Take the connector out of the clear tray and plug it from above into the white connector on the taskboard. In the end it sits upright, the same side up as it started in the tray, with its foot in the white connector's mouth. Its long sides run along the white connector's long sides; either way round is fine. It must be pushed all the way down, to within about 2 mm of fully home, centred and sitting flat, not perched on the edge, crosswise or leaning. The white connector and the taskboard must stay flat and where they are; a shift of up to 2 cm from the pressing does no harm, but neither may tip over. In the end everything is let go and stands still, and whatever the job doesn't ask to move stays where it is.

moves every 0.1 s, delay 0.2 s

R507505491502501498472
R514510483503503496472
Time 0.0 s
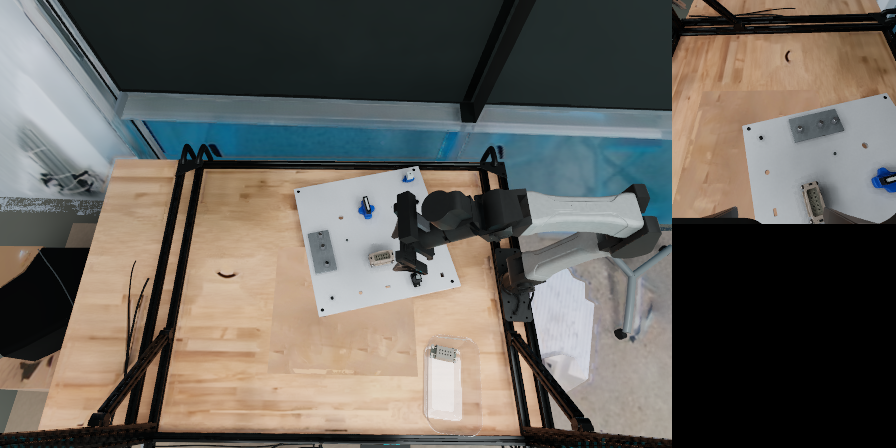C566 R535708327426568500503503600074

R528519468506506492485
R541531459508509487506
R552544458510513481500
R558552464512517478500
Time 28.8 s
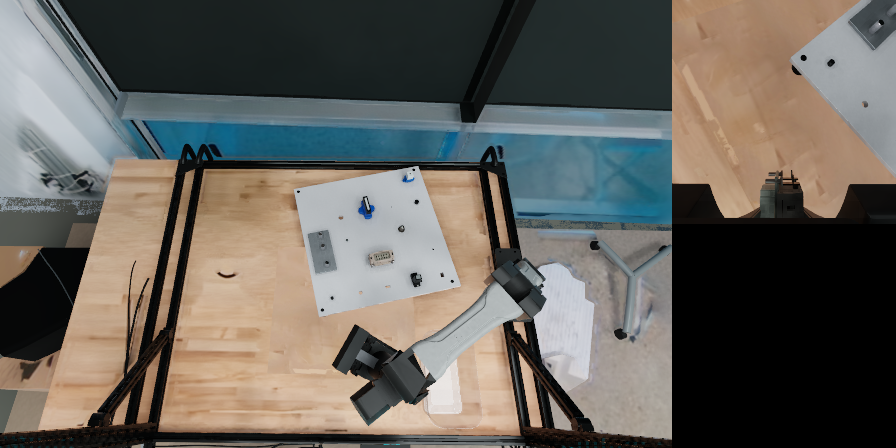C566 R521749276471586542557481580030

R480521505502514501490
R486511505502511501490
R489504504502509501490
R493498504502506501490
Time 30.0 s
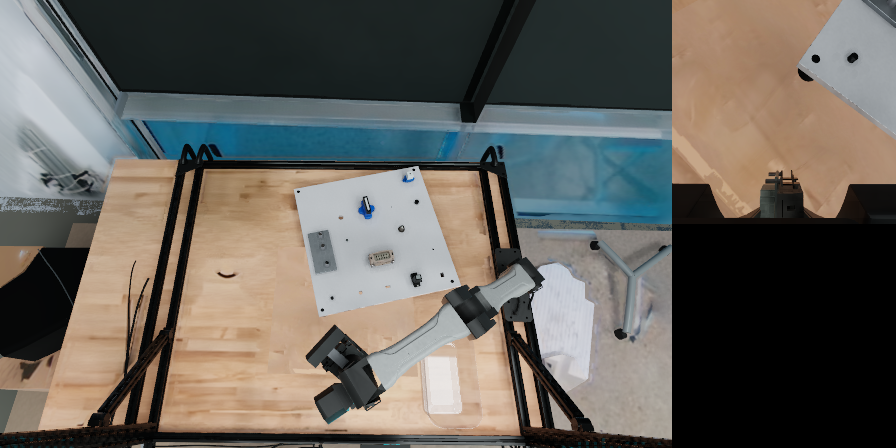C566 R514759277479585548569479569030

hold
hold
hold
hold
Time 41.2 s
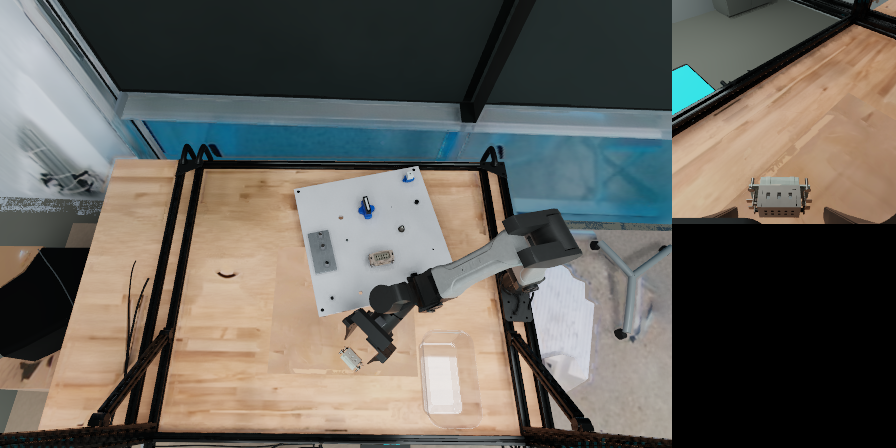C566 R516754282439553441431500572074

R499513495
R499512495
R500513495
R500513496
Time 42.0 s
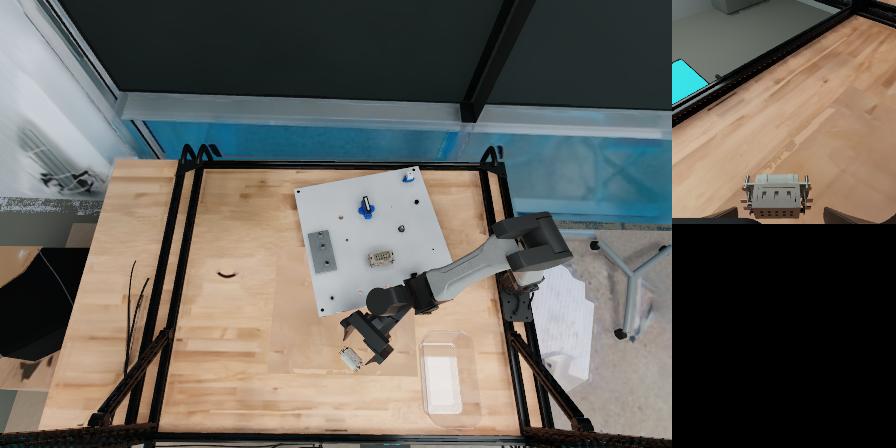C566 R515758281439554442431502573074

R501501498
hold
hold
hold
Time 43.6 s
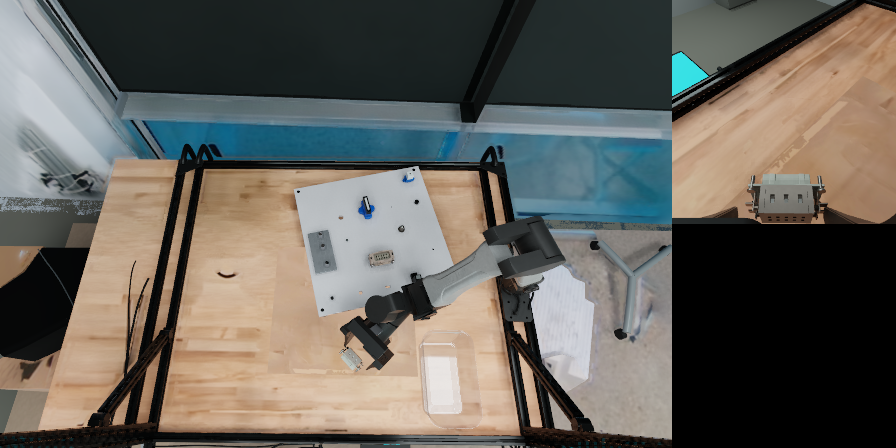C566 R516762278441556442431503572074

R490497495
R490497495
R490496495
R492494496
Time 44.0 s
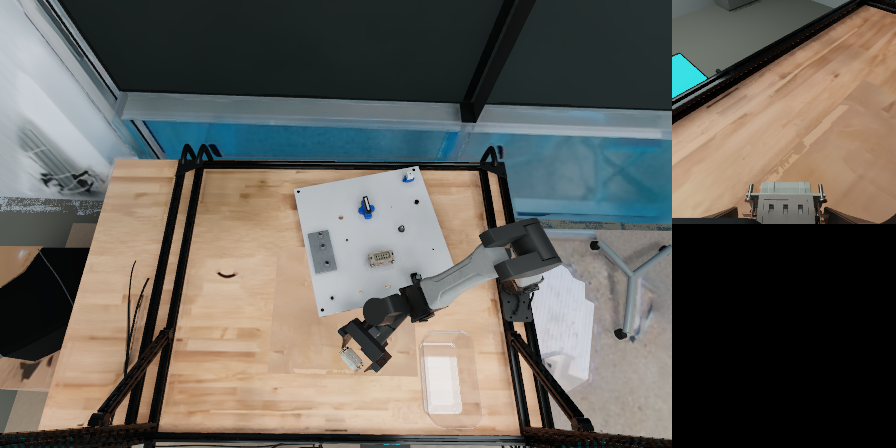C566 R514763277441556441431502572074

R493493498
R493493498
R493493498
R493493498
R495494499
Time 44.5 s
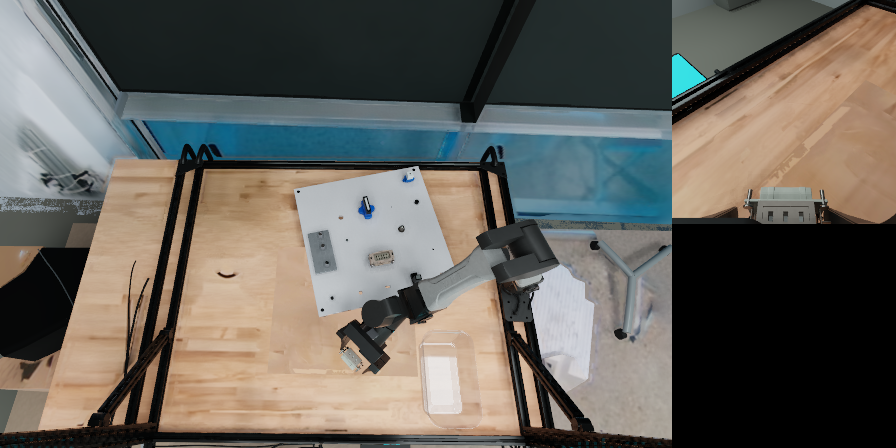C566 R514763277441555441431502572074

R497497499
hold
hold
hold
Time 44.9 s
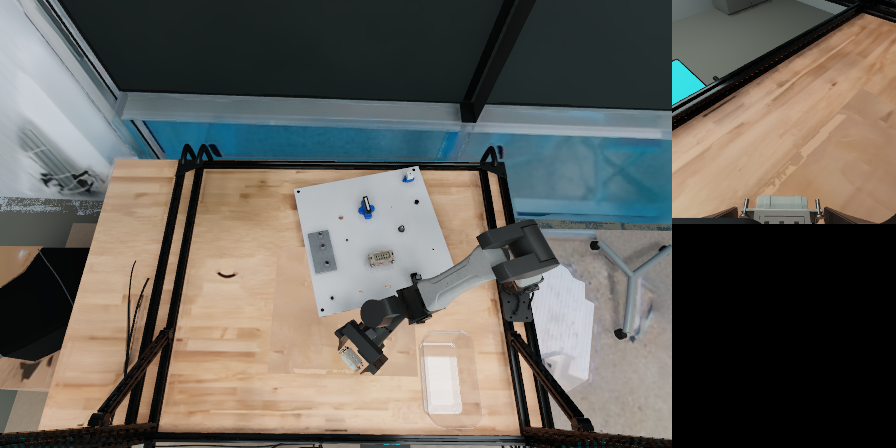C566 R512761276440554441431501572074

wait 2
R501500500500500500460
R501501500500500500460
R501501500500500500460
R501501500500500500460
R501500500500500500460
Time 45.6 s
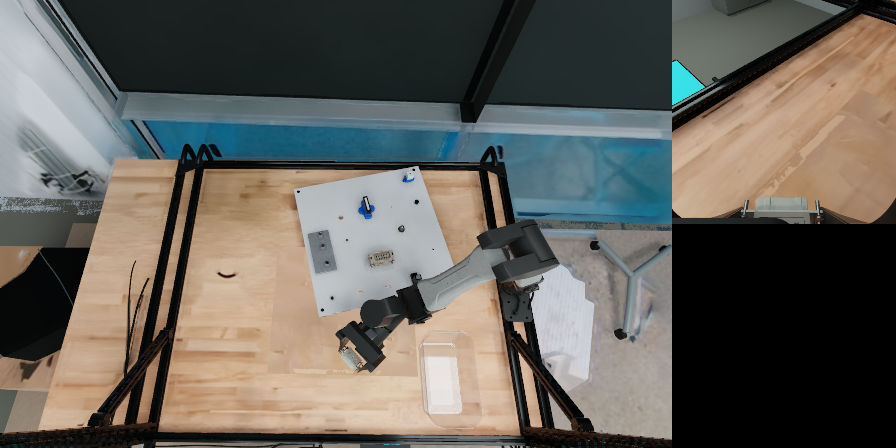C566 R512761276439554441431501572062

R501500500500500500460
R501498500
R501494500
R501490501503499497490
R502485501505497495490
R503478503511494491490
R507474505515490489490
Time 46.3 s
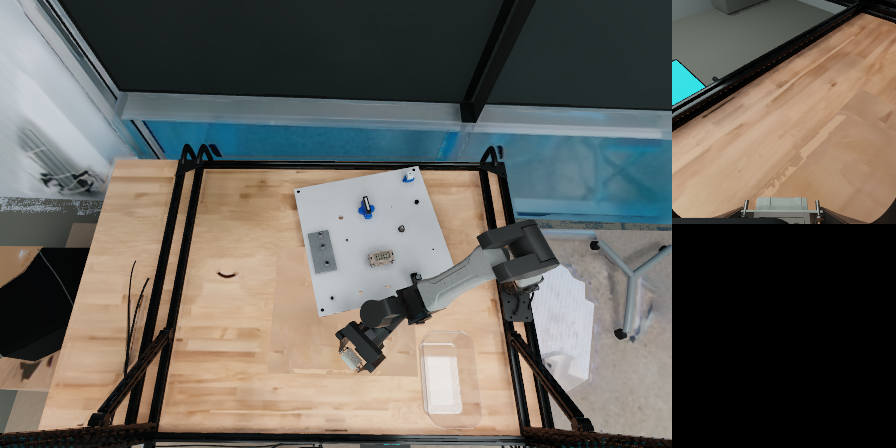C566 R512761276441556442431502572062

R512475509519487488490
R518481512521485487490
R524489516523483485490
R527496518524482485490
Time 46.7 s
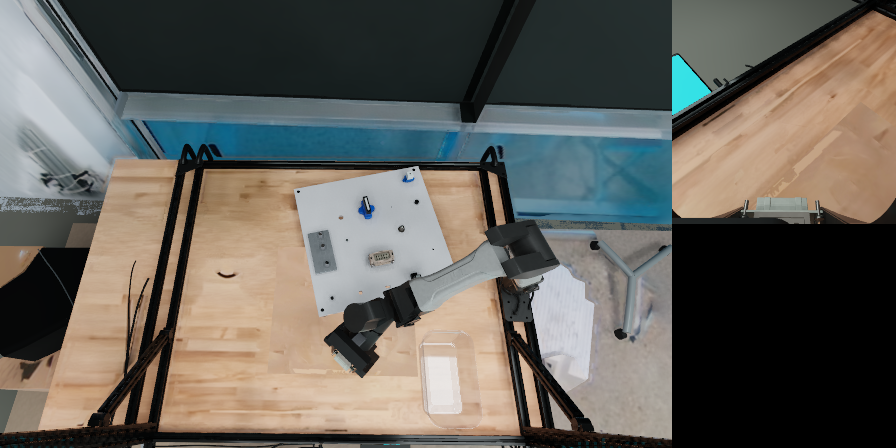C566 R508752276449566445425498567062

R528504519524481484490
R531513521525481483490
R532516522525481482490
R531512522525481484490
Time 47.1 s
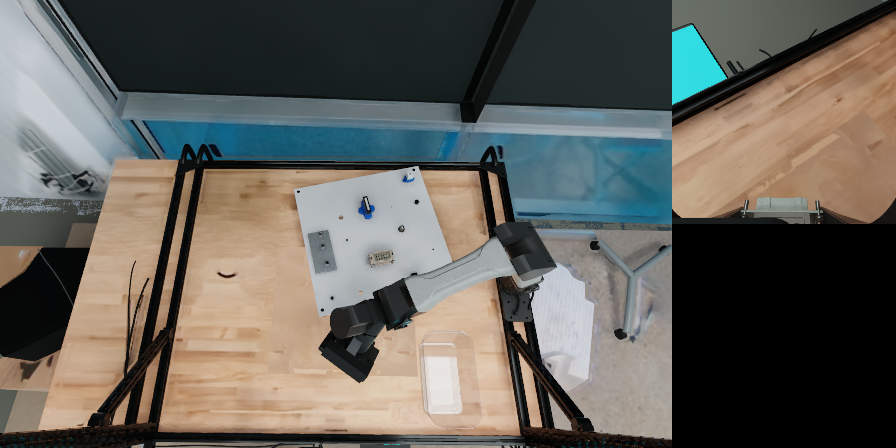C566 R509747277463579452416493553062

R527508521524480485490
R525505521524480487490
R524505521524481488490
R525506522525481488490
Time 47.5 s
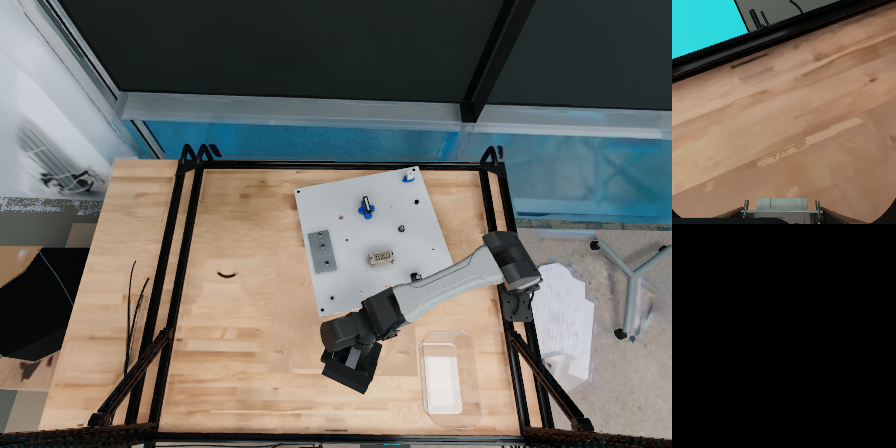C566 R512749280480592466407493535062

R524506522525482488490
R521506522526482489490
R520506522526482490490
R519506522526483491490
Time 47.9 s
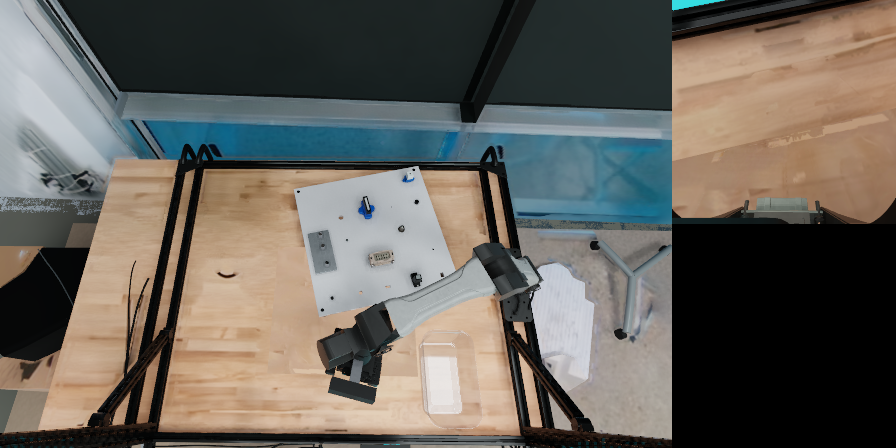C566 R515751282489598481402493521062

R518506522527483492490
R515506521527484494490
R513507520527484495490
R511507520527485496490
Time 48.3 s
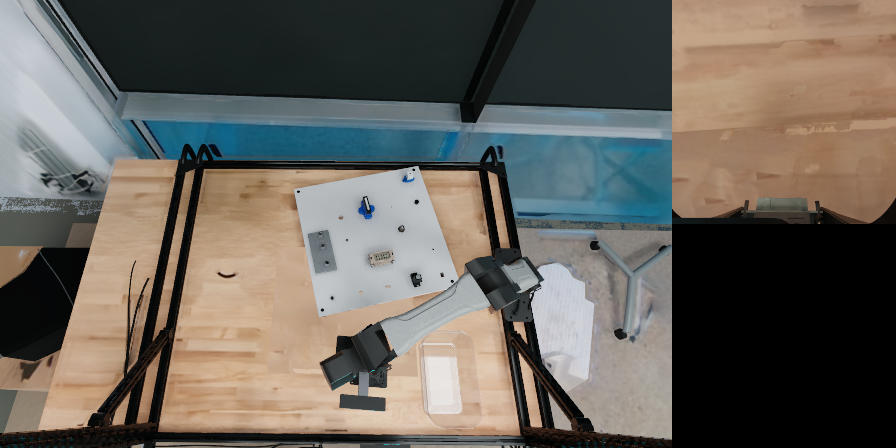C566 R518754284495600503400495504062

R509506519525486497490
R508505519523488497490
R507503518519490496490
R509504517516492495490
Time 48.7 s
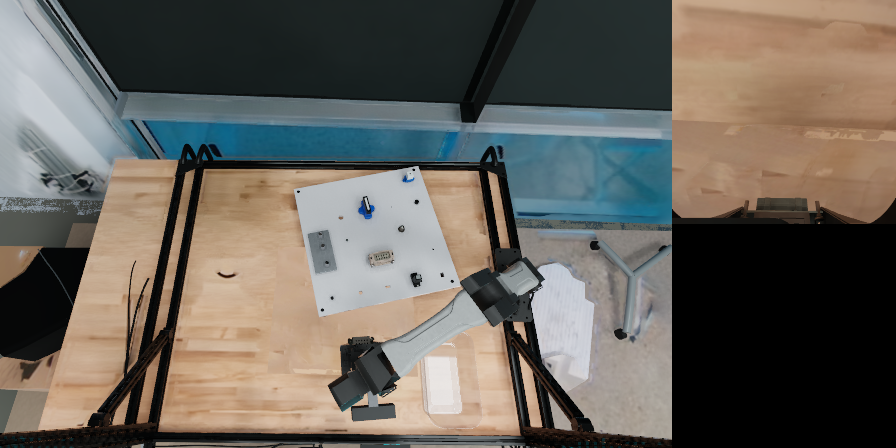C566 R519757285492597522401494491062

R510503516512494494490
R510501515509496494490
R511501513507497494490
R512502513507497493490
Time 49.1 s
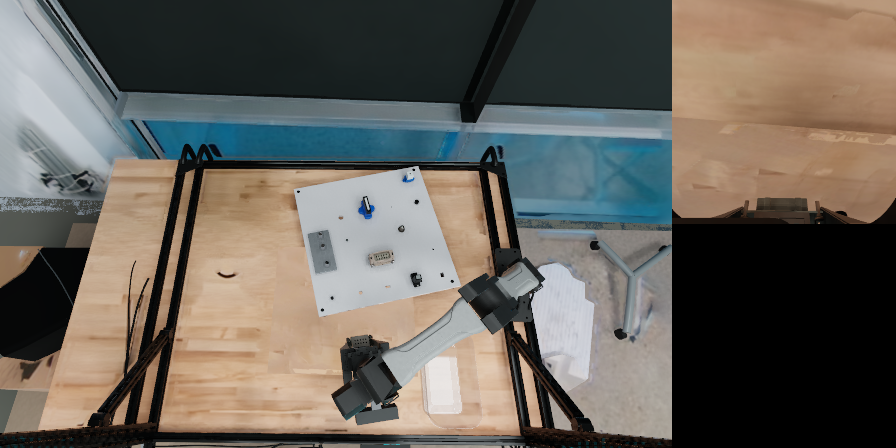C566 R518757287490595530401494487062

R512503512506497493490
R511502510505498494490
R507501507503499496490
R503499504502499498490
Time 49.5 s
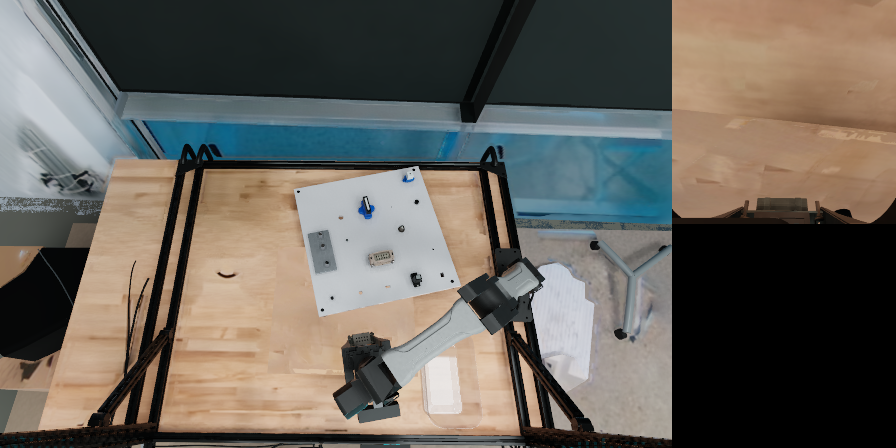C566 R521758289493594534401498485062

hold
hold
hold
hold
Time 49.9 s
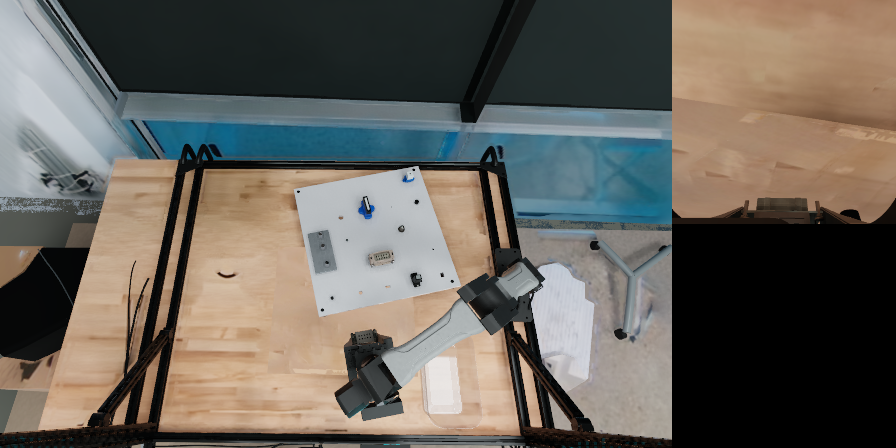C566 R522758290495593536401501483062

R499504499
R499508500
R499508499
R498510499
R496511497
R495510497
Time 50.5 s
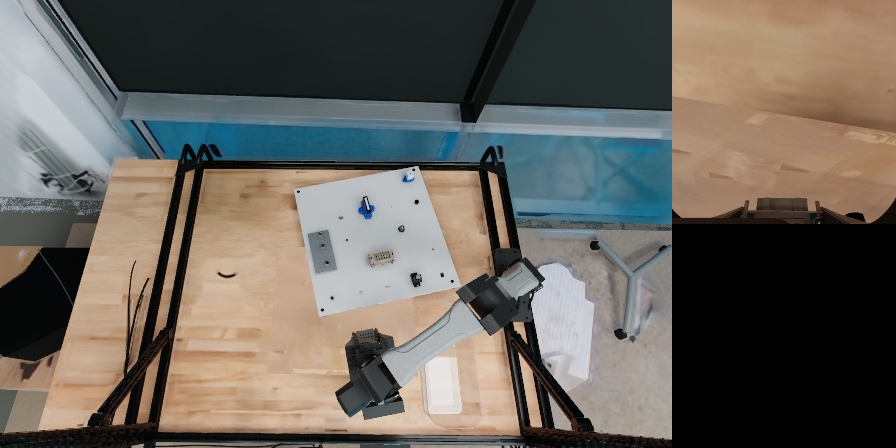C566 R523759291496593537401503483062

R494510496498501502490
R493510495498501503490
R493510495497501503490
R492510495497501504490
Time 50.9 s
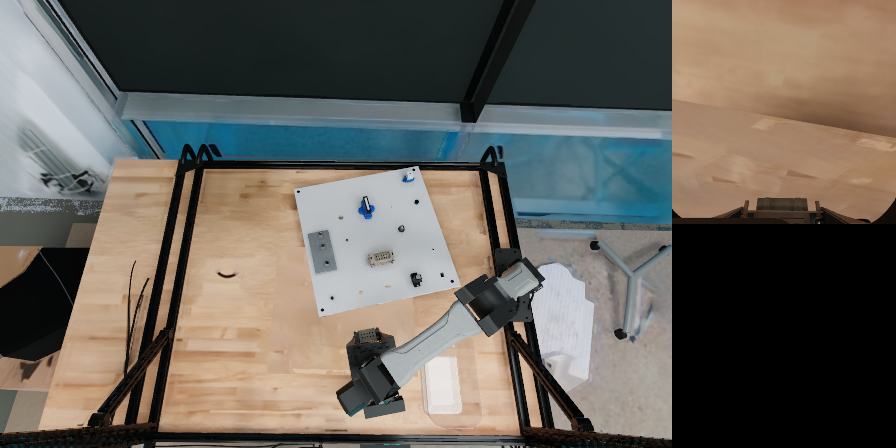C566 R524761291498593538402505483062

R492508495497501504490
R493507495497501504490
R493506495497501504490
R493505495497501503490
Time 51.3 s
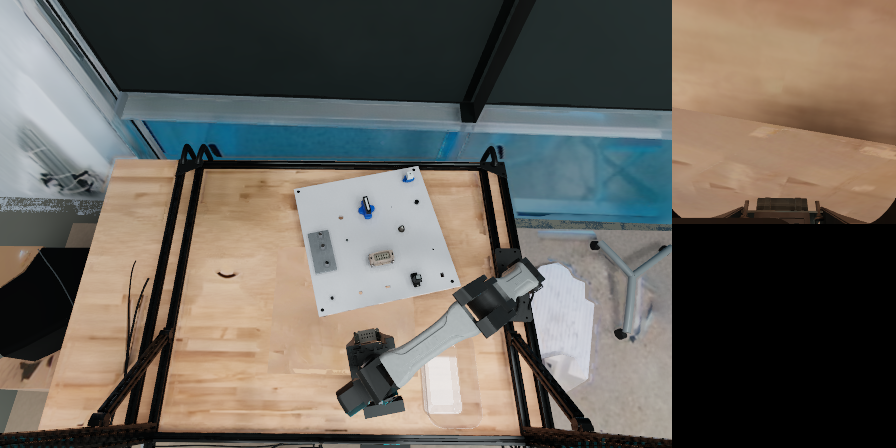C566 R523762291498593538401504483062

R493504495497501503490
R493504495497501503490
R493504495497501503490
R494503496498500503490
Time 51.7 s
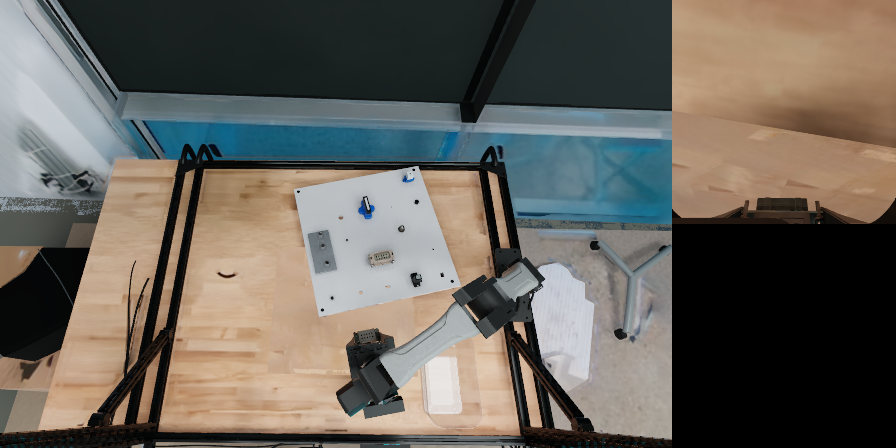C566 R523762291497593537401504483062

R496501497
R497501498
R498501498
R499501498
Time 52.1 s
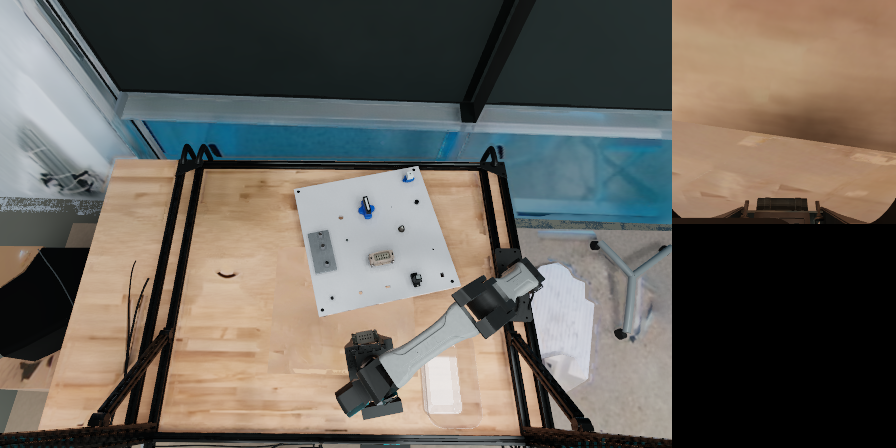C566 R522763290496593537401502483062

hold
hold
hold
hold
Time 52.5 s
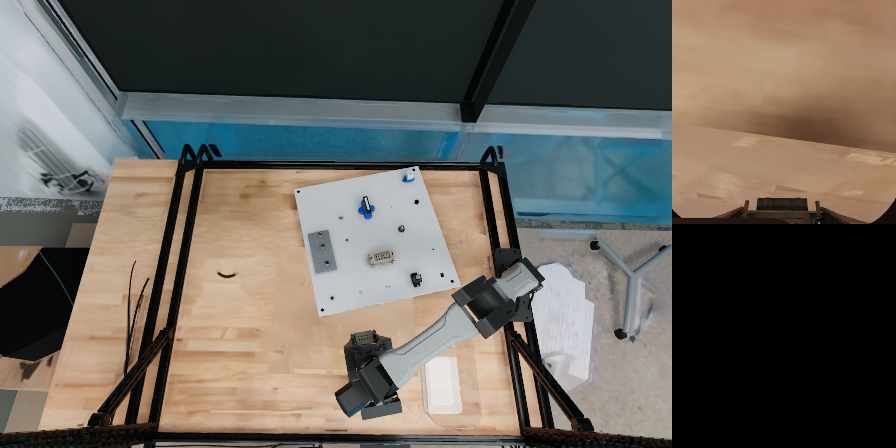C566 R522763290495593536401501483062

R501500499499501499514
R501500499499501499513
R501500499499500499513
hold
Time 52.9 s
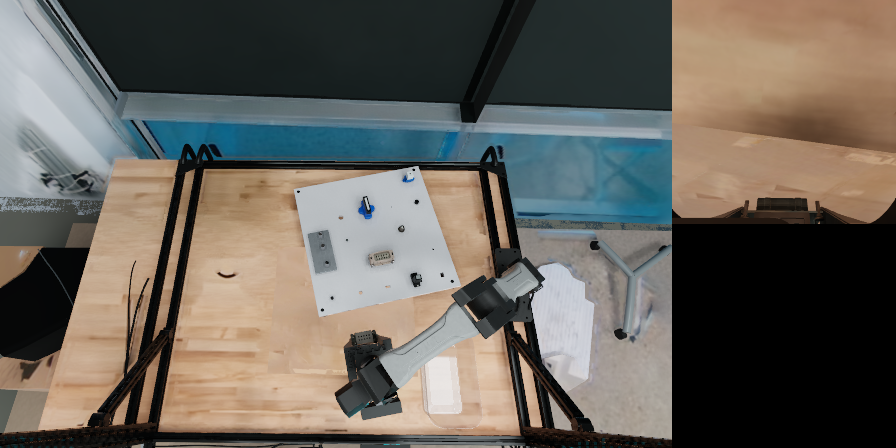C566 R521763290494593536401500483073

R502499501
R502499501
R501499502
R502497501
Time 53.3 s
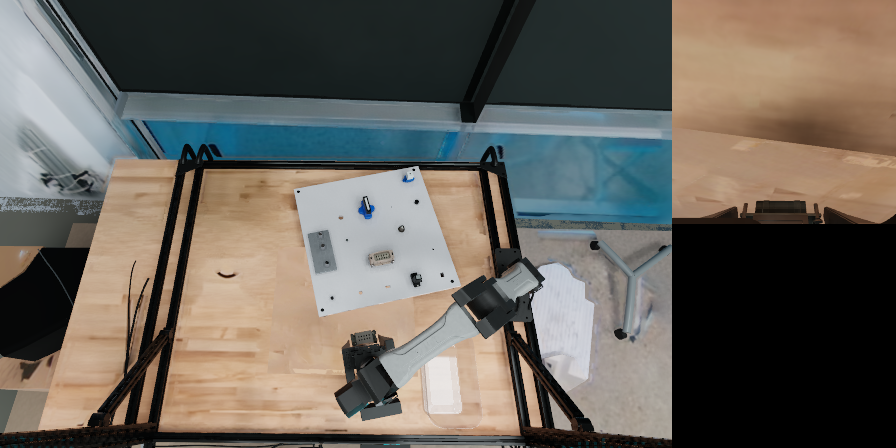C566 R521763289495594535401500483075

R502496501
R502493500
R502490499
R502486498
R502482497
R502478497
R503476496
R505472495
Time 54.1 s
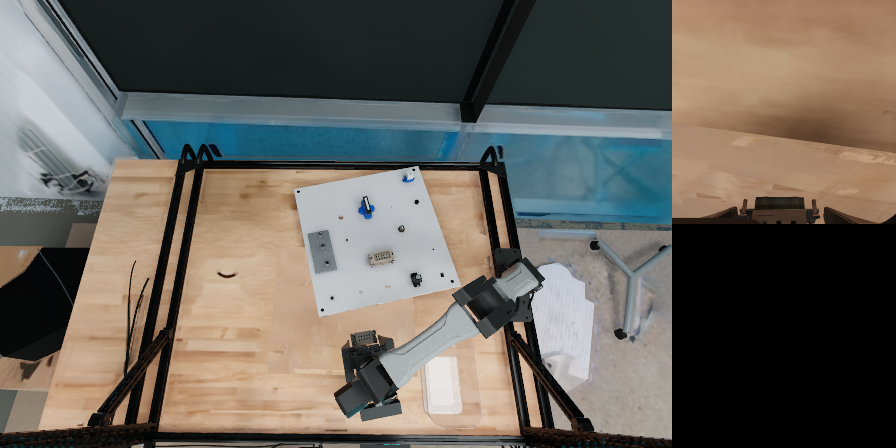C566 R521762289494594535401500483075

R506469494
R507471495499504502500
R508476497497508504500
R508478499495515507500
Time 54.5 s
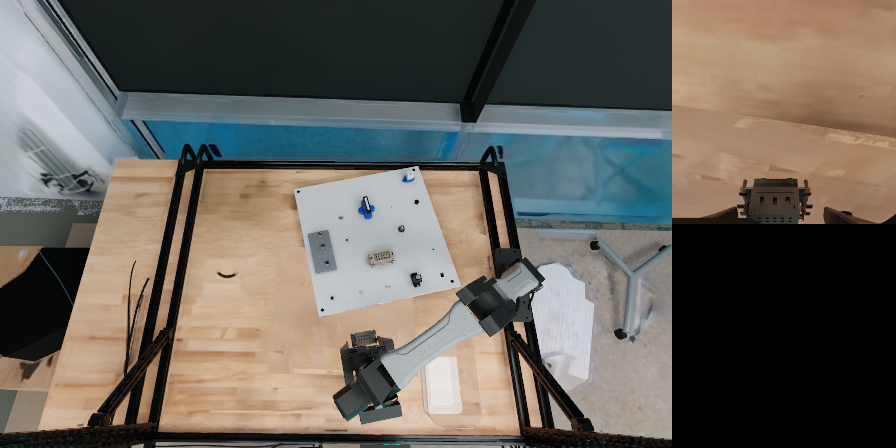C566 R520756287494594534401499483075

R507474499492519510500
R506471499490522513482
R504469499488524515482
R504471500487524516493
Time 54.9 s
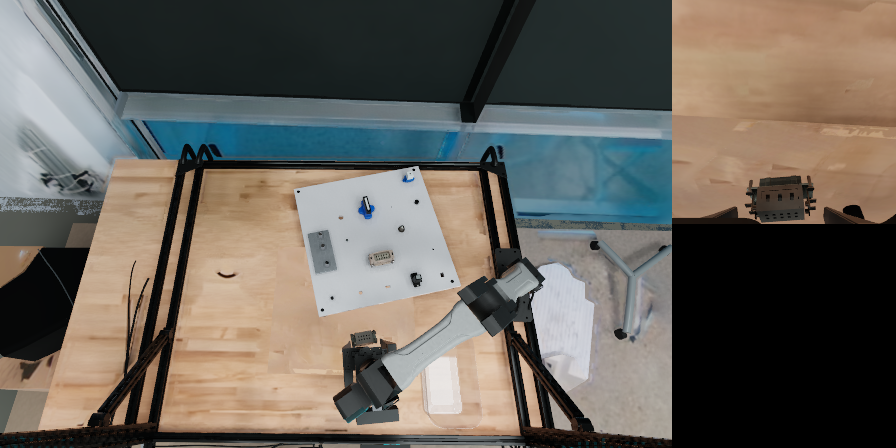C566 R522755287494595532400494497063

R502477501487525517508
R500482502487526517500
R498483502486526518500
R497483501486526518500
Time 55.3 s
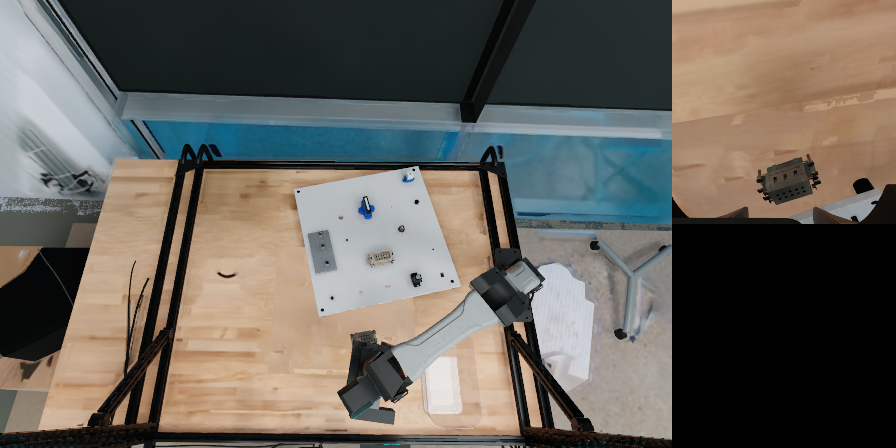C566 R525751287488596525403483519056

R497482500485526519500
R495482499485526519500
R495483500485526519500
R495483500485526519500
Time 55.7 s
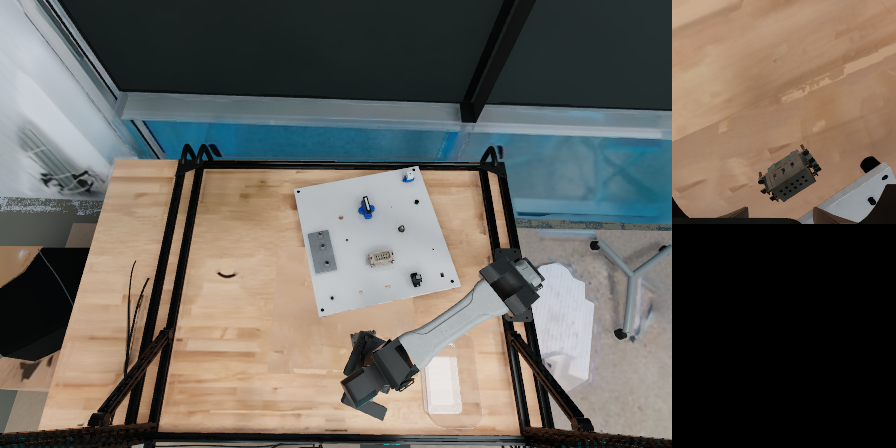C566 R526750287481596519413474543056

R495484500486527519500
R495484501486527519500
R494484501486527520500
R494483504487527520500
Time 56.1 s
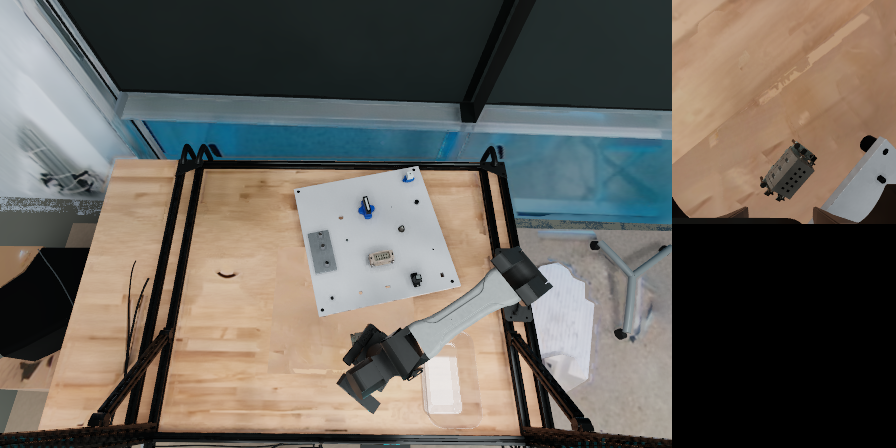C566 R527750287472595514429470564056

R493482505487527520500
R492482505488527520500
R492483506488527520500
R492483506489525519500
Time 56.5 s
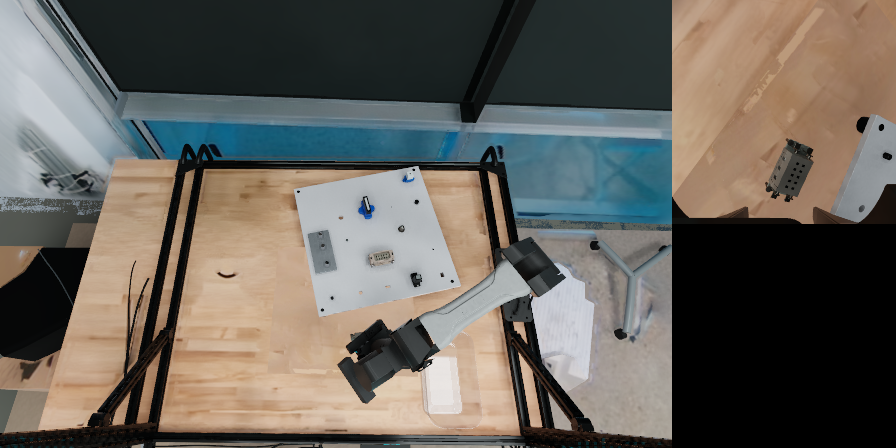C566 R528749287463592512450470581056

R492484506490523518500
R492483506492519516500
R492483506494516514500
R493484506496512511500
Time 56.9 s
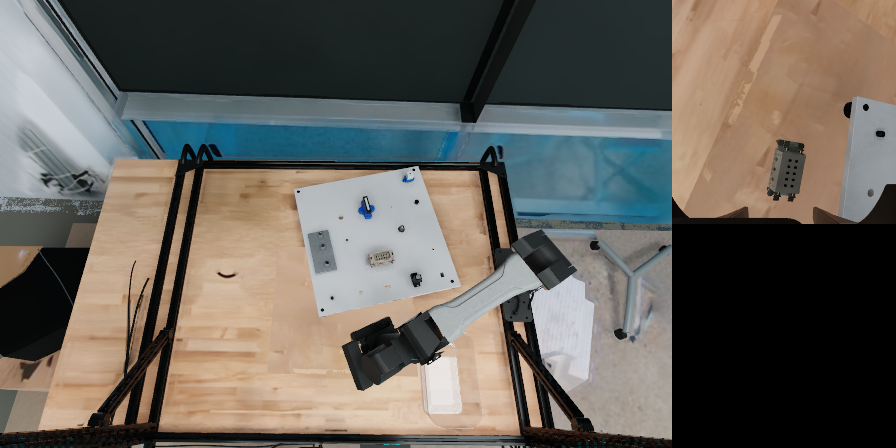C566 R528749287455589512470472591056

R493484506497508509500
R495485507498506507500
R496485507499505506500
R497486508499504506500
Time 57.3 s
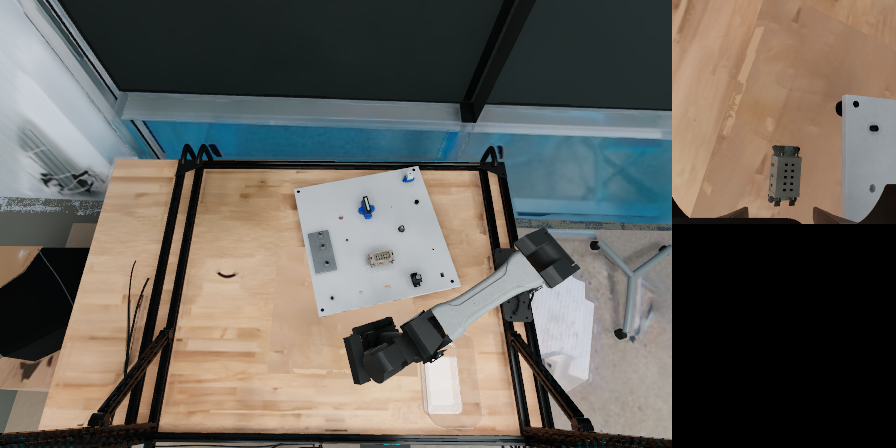C566 R527749287452587513477474594056

R497487507500504505500
R498492505500502503500
R498498502
hold
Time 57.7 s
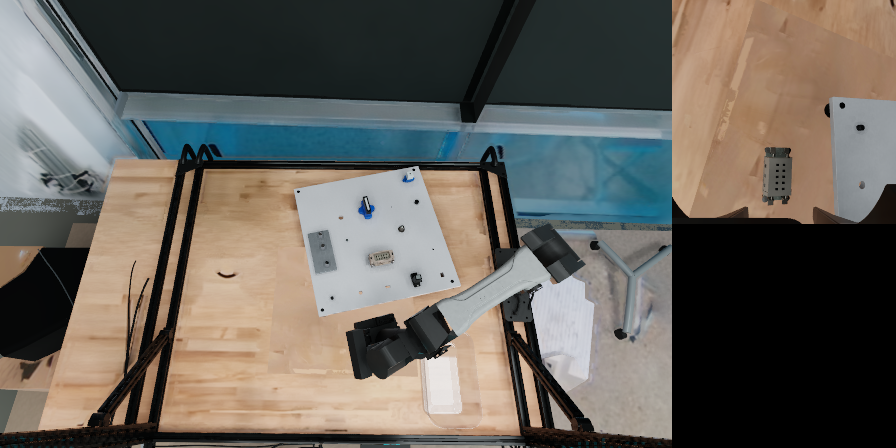C566 R526745288448584514482474595056

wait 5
R498506501500501500500
R495511501501503500500
R493518502
R492525503
R493530503
